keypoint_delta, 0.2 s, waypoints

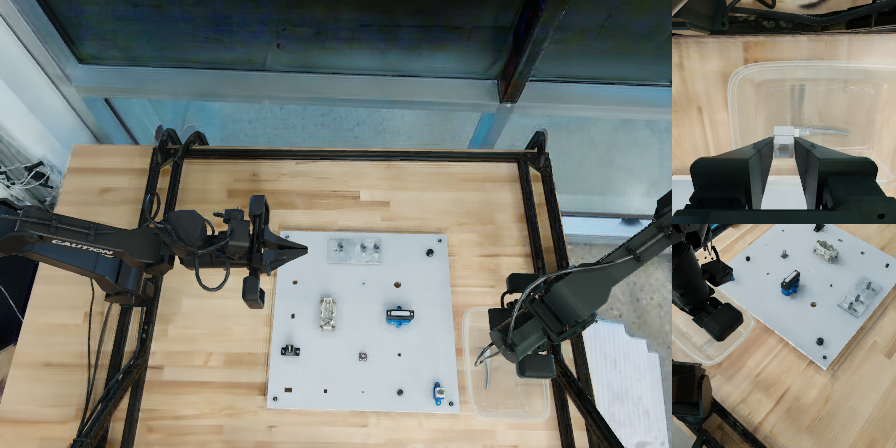R 354 944 197, 1 100 1, -3 1 -100, 18. Camera 1052, 0 91 41, 100 0 0

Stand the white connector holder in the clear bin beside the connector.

R501513469501501479502501516
